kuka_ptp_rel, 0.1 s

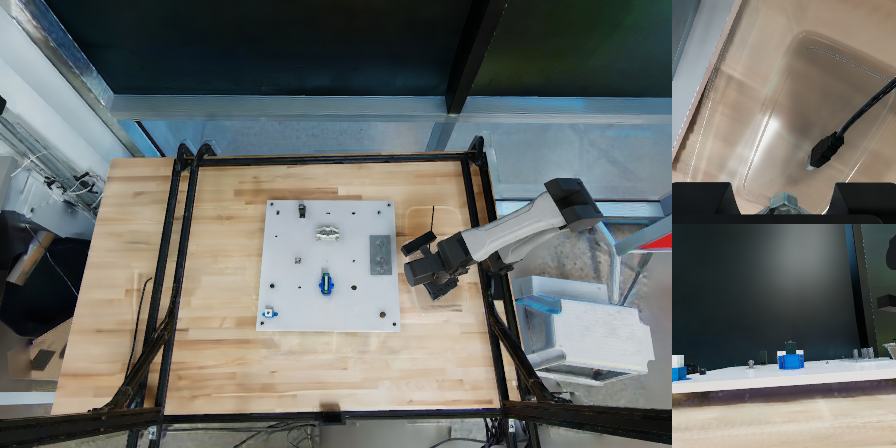R joints 16 76 41 -52 0 77, 171 93 35, 4 1 -100, -87 -49 -4, 20. Camera 439 317 1078, 0 -39 -92, -100 2 -1

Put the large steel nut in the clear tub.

PTP_REL {A1 -0.06, A2 0.17, A3 -0.33, A4 0.50, A5 0.02, A6 0.08}
GRIP(0.0)
